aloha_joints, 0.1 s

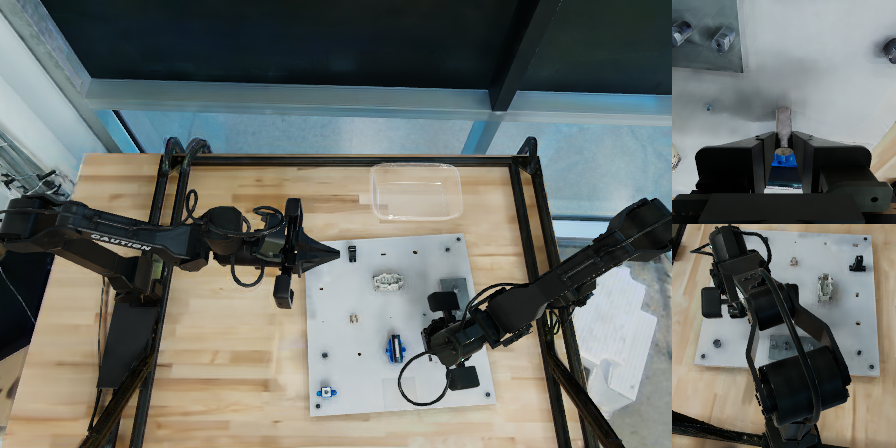R joints 28 86 45 -27 9 17, 288 122 63, 39 3 -92, -16 99 -4, 16. Camera 487 312 1042, 0 -43 -90, -100 -1 0
[0.489, 1.500, 0.784, -0.478, 0.161, 0.293, 0.19]

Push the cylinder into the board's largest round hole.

[0.496, 1.433, 0.682, -0.357, 0.169, 0.298, 0.00]
